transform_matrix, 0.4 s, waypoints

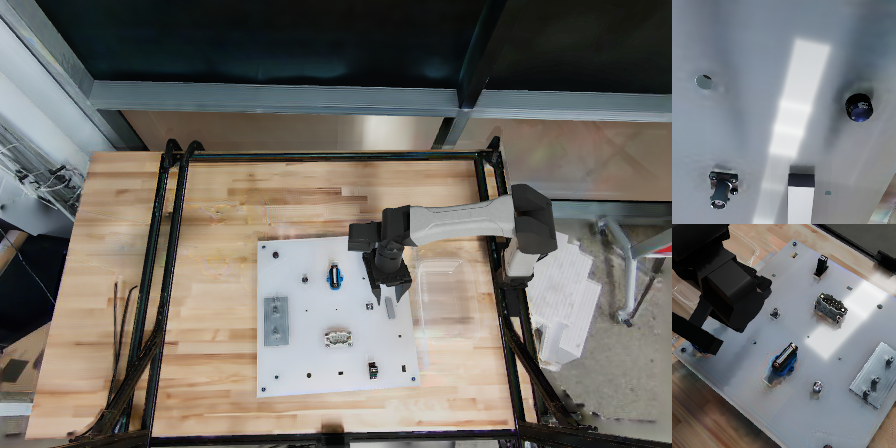R 328 73 95, 0 33 -94, -99 -16 -6, 43. Camera 471 268 1065, -2 -37 -93, -100 1 2
matrix: 0.172 -0.985 0.001 0.328 -0.930 -0.162 0.331 0.073 -0.326 -0.057 -0.944 0.095; gripper: 0.043

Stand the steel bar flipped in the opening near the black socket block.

matrix: 0.148 -0.987 -0.059 0.320 -0.930 -0.159 0.332 0.070 -0.338 0.006 -0.941 0.059; gripper: 0.042
